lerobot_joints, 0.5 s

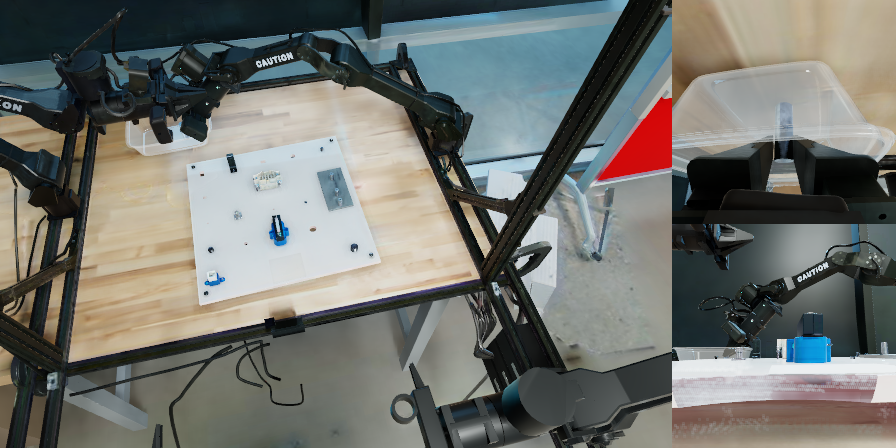R joints -20 155 134 -28 -8 -8, 635 -208 43, 67 -10 -74, 15 99 1, 15. Camera 440 708 838, -13 -55 -83, -97 22 0
{"j1.pos": -20.2, "j2.pos": 154.8, "j3.pos": 134.3, "j4.pos": -27.6, "j5.pos": -8.0, "j6.pos": -8.0, "grip.pos": 19}

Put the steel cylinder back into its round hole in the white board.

{"j1.pos": -20.2, "j2.pos": 154.8, "j3.pos": 134.4, "j4.pos": -28.2, "j5.pos": -7.9, "j6.pos": -8.0, "grip.pos": 42}
